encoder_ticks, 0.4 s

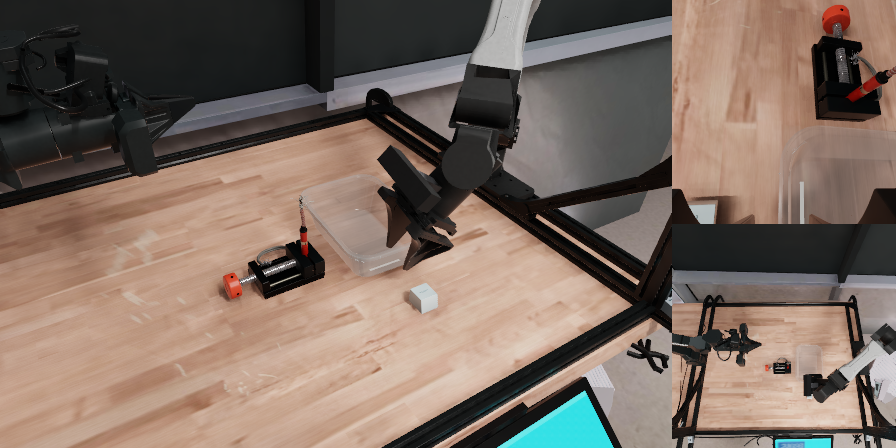R joints 38 95 52 -22 33 27, 298 142 47, 61 -21 -77, -2 -97 25, 42. Camera 694 614 541, -41 -69 -59, -86 50 1
2486,3134,2637,1797,2419,2358,42

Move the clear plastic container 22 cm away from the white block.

2487,3132,2638,1792,2427,2363,0
